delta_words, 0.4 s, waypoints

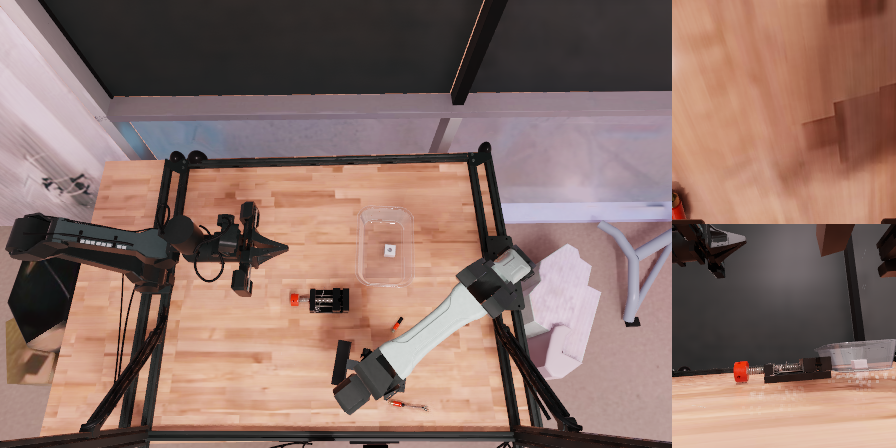R 155 1006 68, 17 98 11, 18 -14 97, 24. Camera 1067, 0 92 40, 100 0 0

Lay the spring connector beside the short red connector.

R left 6 up 22 near 42 tipnear 3 cw 15 tipleft 7 open 1
